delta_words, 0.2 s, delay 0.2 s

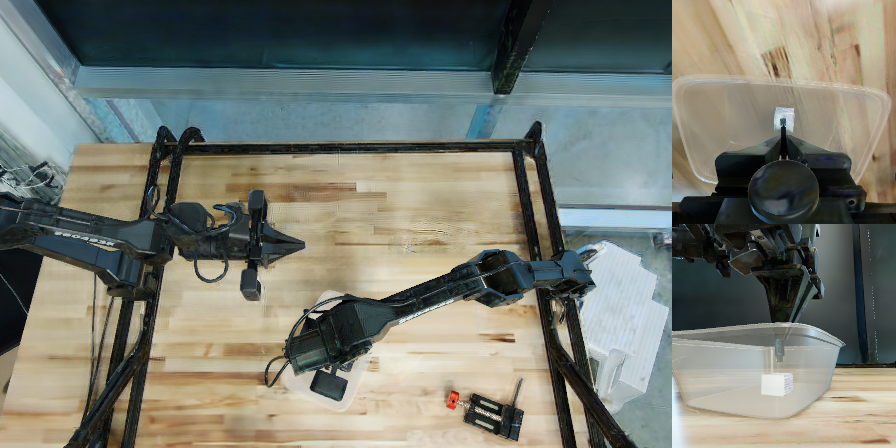R -13 957 163, -11 99 4, -35 0 -94, 7. Camera 1032, -2 91 42, 100 2 0

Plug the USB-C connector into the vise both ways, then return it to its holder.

R right 18 up 37 near 3 tipnear 1 cw 1 tipleft 1 close 7
